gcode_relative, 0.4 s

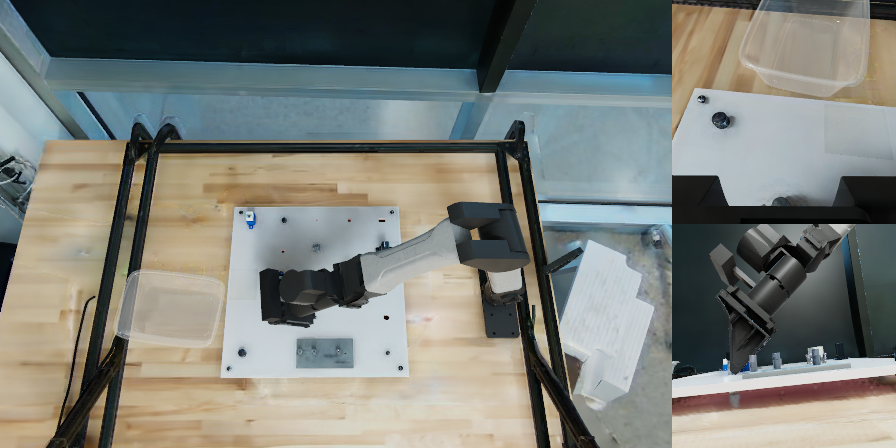R 464 53 41, 72 7 -69, 10 -99 1, 28. Camera 367 293 1086, -1 -39 -92, -100 1 1

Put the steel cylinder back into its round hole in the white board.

G91 G1 X-1.5 Y-4.0 Z27.0 A-0.2 B-0.2 C-0.5 S53.1
